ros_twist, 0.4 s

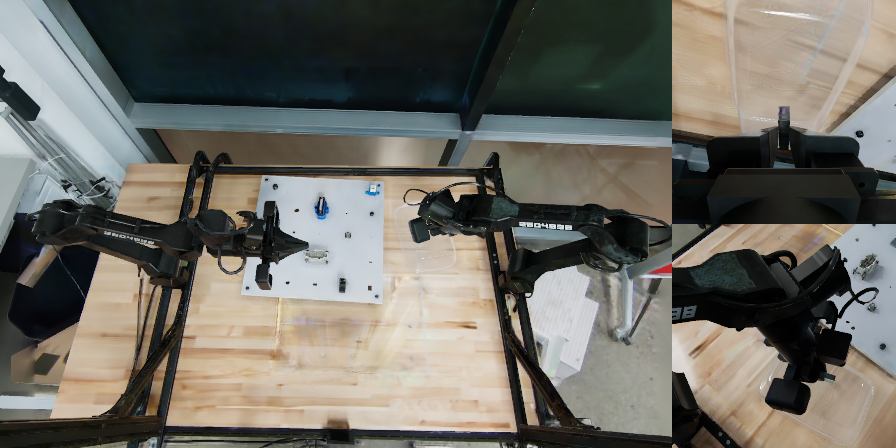R 212 -145 108, 16 -47 -87, 94 34 -1, 10. Camera 465 313 1025, 1 -44 -90, -100 -2 0

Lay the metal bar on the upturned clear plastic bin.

twist: {linear: {x: -0.001, y: -0.001, z: -0.043}, angular: {x: 0.00, y: 0.01, z: 0.01}}
gripper: {position: 0.000}
